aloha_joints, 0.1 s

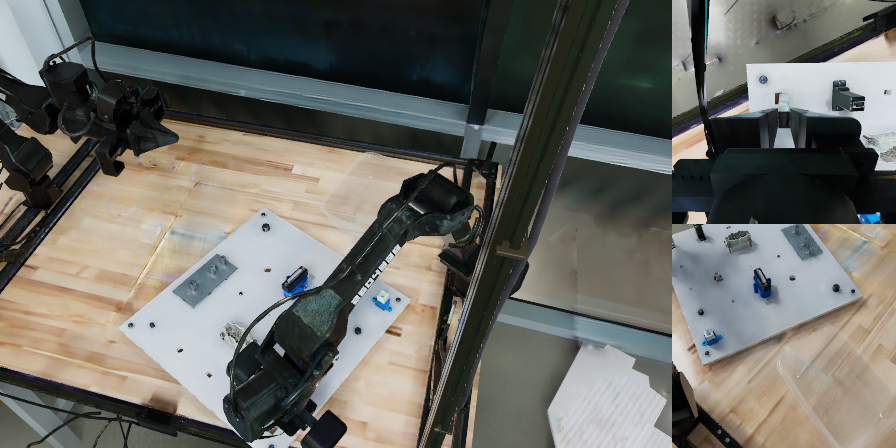R joints 59 118 90 -52 13 171, 253 351 84, 27 4 -96, 89 -40 23, 10. Camera 76 640 905, 17 -63 -76, -97 -26 -1
[1.033, 2.054, 1.573, -0.910, 0.221, 2.986, 0.12]

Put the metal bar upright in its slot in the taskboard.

[1.033, 2.064, 1.544, -0.867, 0.221, 2.995, 0.00]
